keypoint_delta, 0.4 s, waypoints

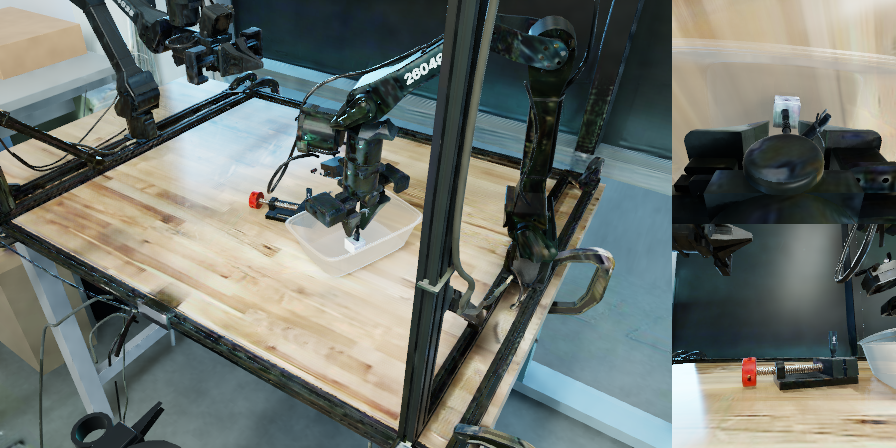R 35 554 766, -6 100 6, -75 0 -66, 28. Camera 601, 0 58 81, 100 0 0

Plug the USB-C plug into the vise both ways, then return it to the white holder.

R501508499494500493509500507
